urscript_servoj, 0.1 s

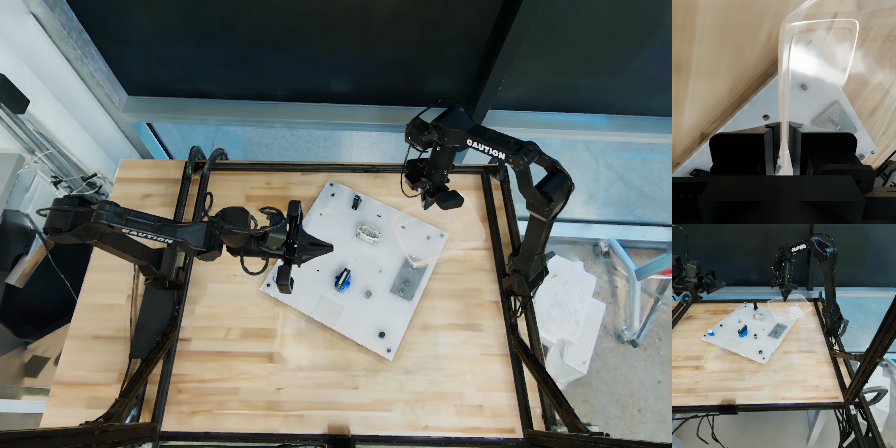R joints -47 108 87 -82 -19 -72, 243 -183 121, 10 38 -92, -39 87 32, 4. Camera 472 307 1023, 1 -43 -90, -100 -2 0
servoj([-0.8279, 1.8888, 1.5162, -1.4265, -0.3358, -1.2482])
rq_move(242)

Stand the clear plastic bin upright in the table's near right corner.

servoj([-0.9767, 1.9051, 1.5413, -1.3939, -0.3619, -1.1492])
rq_move(255)
